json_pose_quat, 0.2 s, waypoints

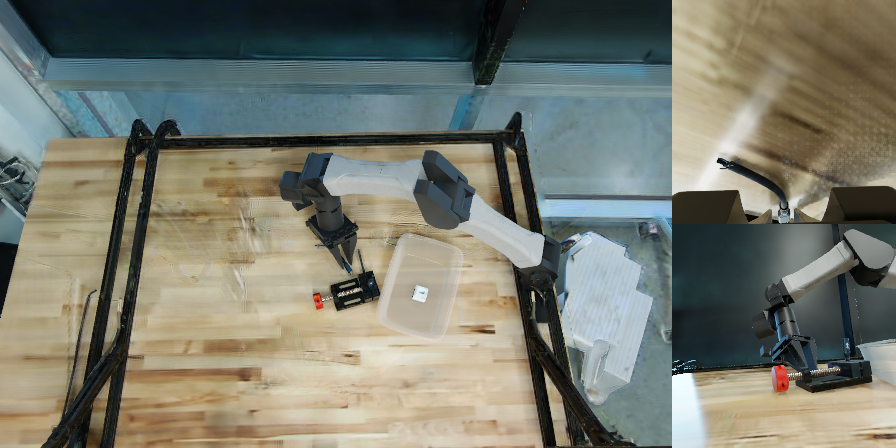R 415 -41 15, -11 41 -90, -86 -49 -12, 19. Camera 439 329 1065, 0 -40 -91, -100 1 0
{"arm": {"position": [0.415, -0.041, 0.015], "rotation": [0.157, -0.850, 0.479, 0.153], "gripper": 0.019}}

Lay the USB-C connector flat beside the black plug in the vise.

{"arm": {"position": [0.415, -0.042, 0.054], "rotation": [0.145, -0.865, 0.472, 0.088]}}
